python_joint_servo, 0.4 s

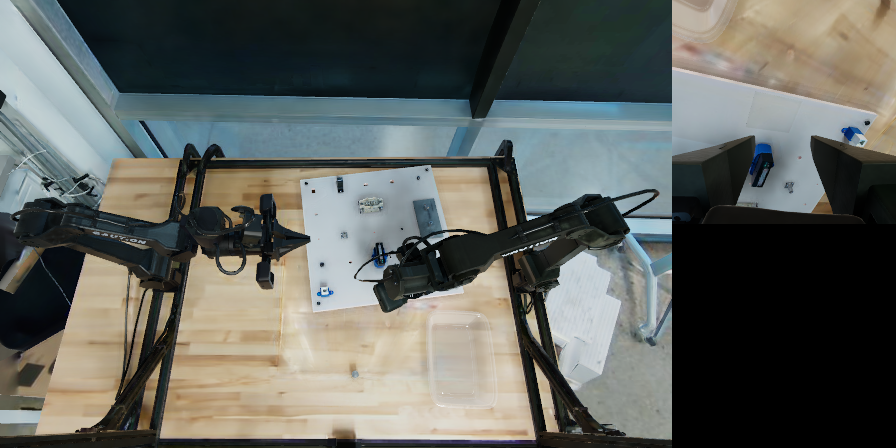R joints 13 91 71 -55 10 78, 333 50 139, 28 -11 -95, 88 42 21, 45. Camera 472 308 1024, 1 -43 -90, -100 1 -1
arm.servo_j([0.231, 1.595, 1.238, -0.962, 0.170, 1.354])
arm.gripper.move(0.045)

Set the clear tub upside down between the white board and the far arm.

arm.servo_j([0.217, 1.716, 1.341, -1.130, -0.011, 1.542])
arm.gripper.move(0.037)
